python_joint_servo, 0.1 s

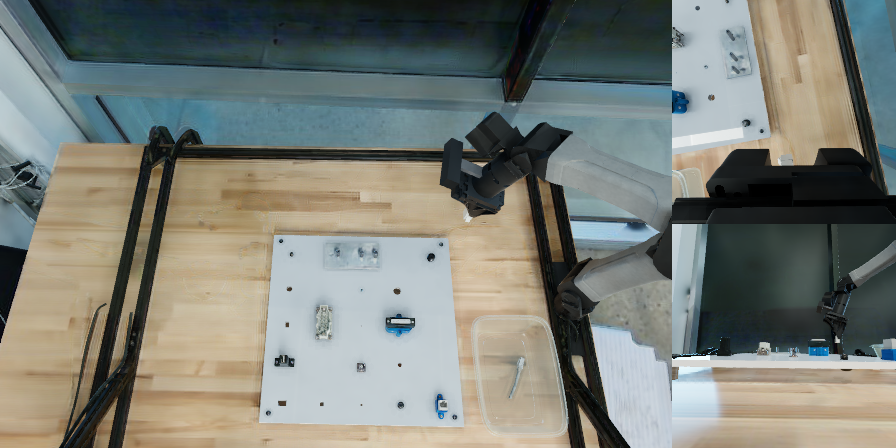R joints -44 81 62 -54 -13 -32, 200 -174 109, 35 -3 -93, -18 -98 -3, 16. Camera 484 285 1009, 0 -42 -91, -100 -2 1
arm.servo_j([-0.775, 1.416, 1.077, -0.943, -0.228, -0.558])
arm.gripper.move(0.016)

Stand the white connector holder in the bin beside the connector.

arm.servo_j([-0.674, 1.256, 0.977, -1.000, -0.143, -0.401])
arm.gripper.move(0.000)
